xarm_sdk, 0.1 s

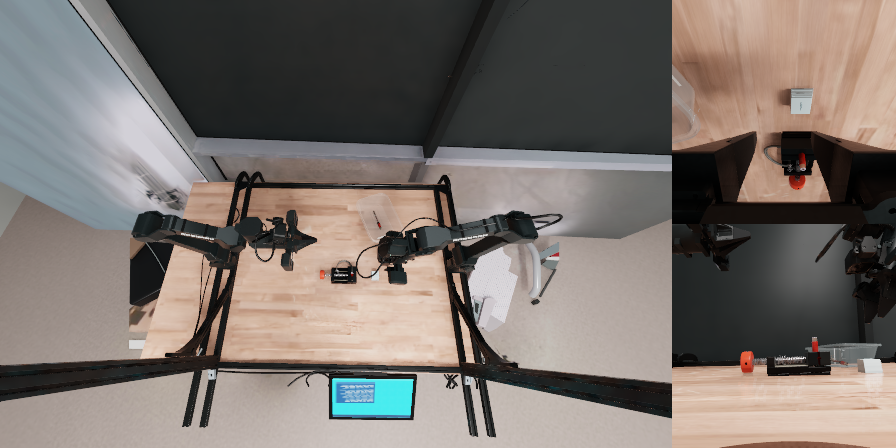R 289 22 106, 34 0 -94, 0 100 0, 48. Camera 460 315 1058, 2 -42 -91, -100 -3 -1
arm.set_servo_cartesian([289.5, 22.1, 105.8, 179.7, 20.1, -180.0])
arm.set_gripper_position(513)

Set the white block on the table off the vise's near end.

arm.set_servo_cartesian([271.2, 9.4, 131.5, 179.8, 23.0, -180.0])
arm.set_gripper_position(512)
